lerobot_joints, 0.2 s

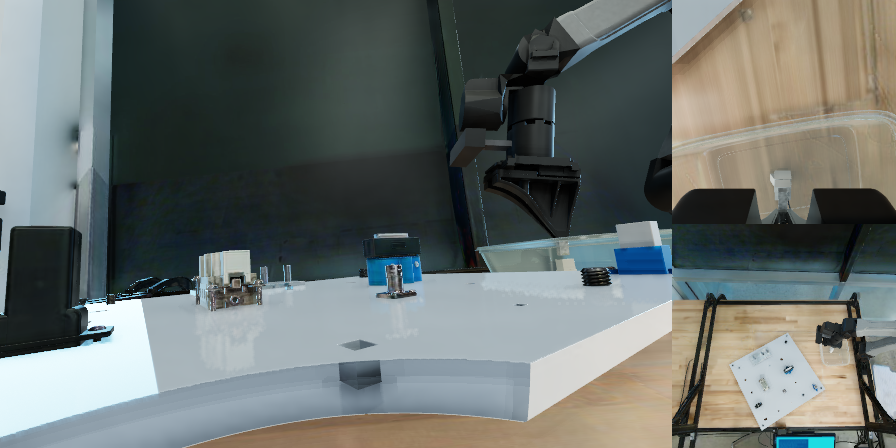R joints -14 69 45 -56 0 -5, 166 -45 73, 17 -3 -98, -15 -99 1, 7. Camera 477 367 50, -2 -99 13, -100 1 -7
{"j1.pos": -14.0, "j2.pos": 68.5, "j3.pos": 45.1, "j4.pos": -56.4, "j5.pos": -0.4, "j6.pos": -5.4, "grip.pos": 9}

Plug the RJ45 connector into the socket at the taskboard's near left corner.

{"j1.pos": -14.2, "j2.pos": 67.1, "j3.pos": 44.8, "j4.pos": -56.8, "j5.pos": -0.4, "j6.pos": -5.6, "grip.pos": 0}
